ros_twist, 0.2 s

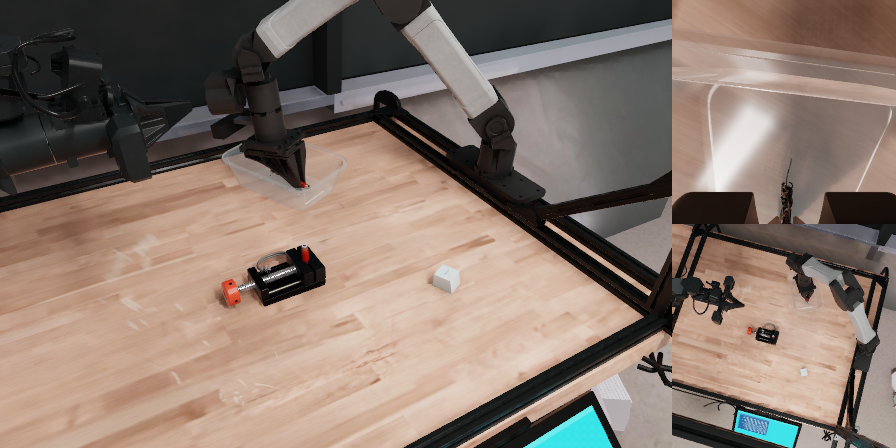R 318 -165 16, -8 13 -99, -84 -54 0, 9. Camera 676 622 545, -39 -71 -59, -88 48 0

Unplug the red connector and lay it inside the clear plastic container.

twist: {linear: {x: 0.003, y: 0.000, z: -0.002}, angular: {x: 0.00, y: 0.00, z: 0.00}}
gripper: {position: 0.000}
